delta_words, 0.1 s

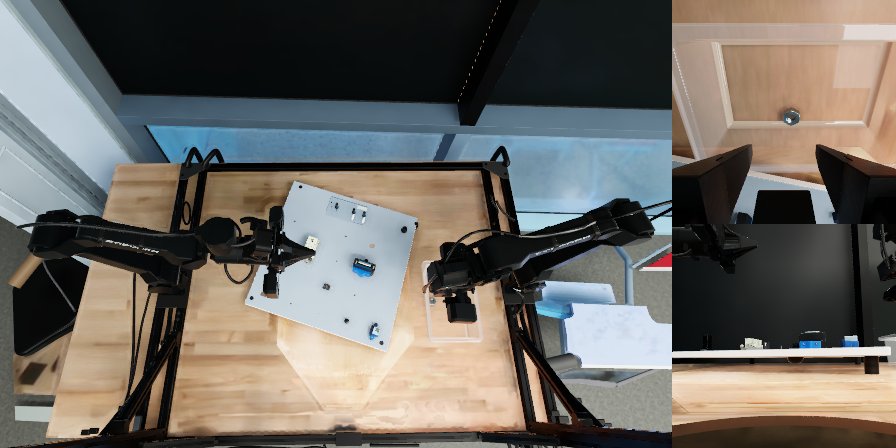R 285 958 257, -16 99 0, 0 0 -100, 50. Camera 1048, 1 91 41, 100 -2 0

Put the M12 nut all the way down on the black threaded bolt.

R left 4 down 10 near 2 tipaway 0 close 1
